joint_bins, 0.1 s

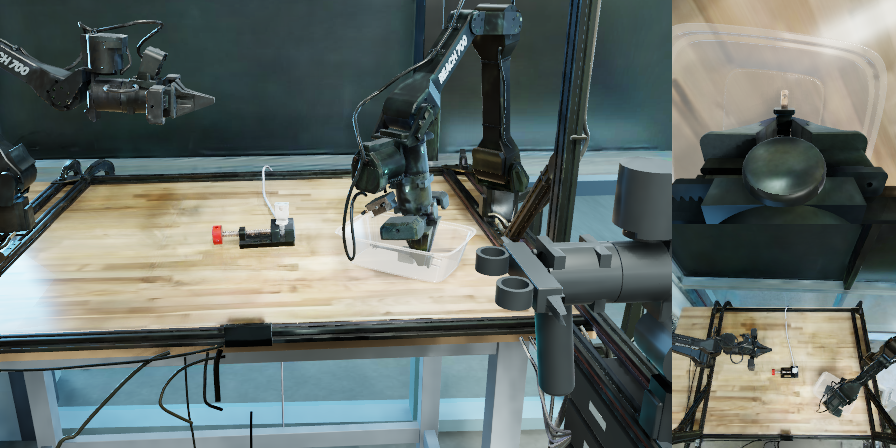R joints 41 99 56 -50 -9 68, 183 195 24, -14 8 -99, 45 89 0, 13. Camera 379 1217 461, -5 -94 -34, -100 5 -1

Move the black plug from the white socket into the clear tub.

128 129 128 128 127 128 0
